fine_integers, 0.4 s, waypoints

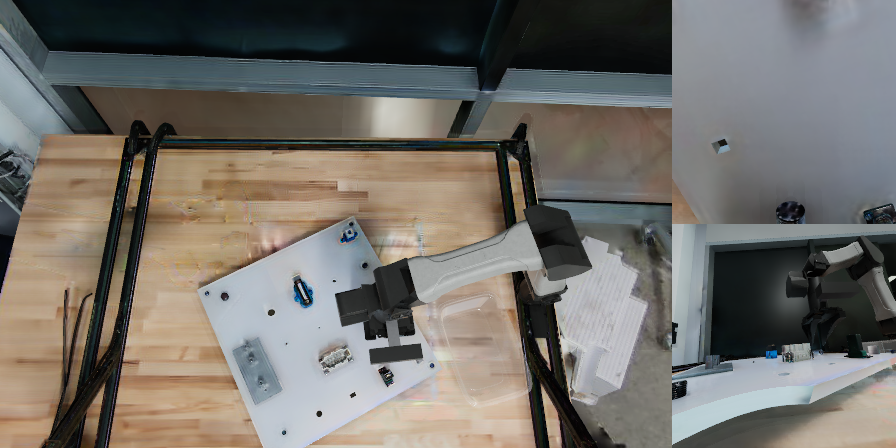R 340 28 74, -4 -1 -100, 99 11 -4, 42. Camera 452 269 1052, -2 -38 -93, -100 0 2
34041,2775,7361,-20840,-23268,539,4241

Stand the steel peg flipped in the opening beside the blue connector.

34447,2771,8382,-28192,-13324,-4,4164
